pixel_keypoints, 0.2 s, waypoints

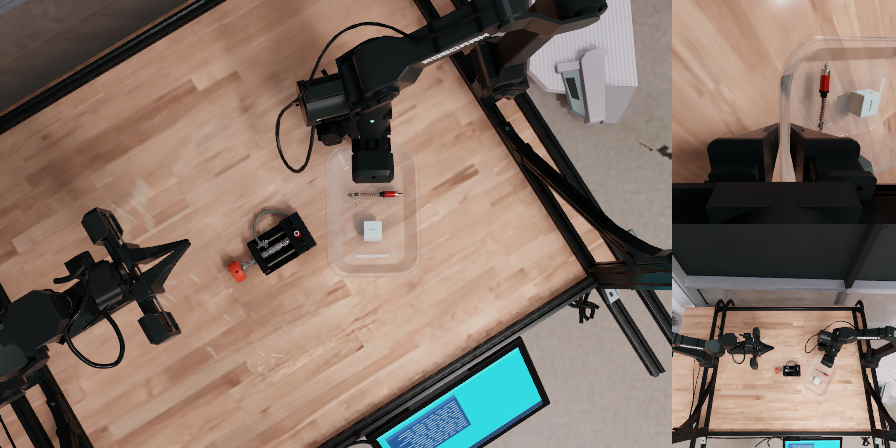R 57 -116 1140, 2 45 89, 2 89 -45, 6. Camera 1180, 0 -8 -100

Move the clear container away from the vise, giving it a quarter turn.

R537324486534383487535398489
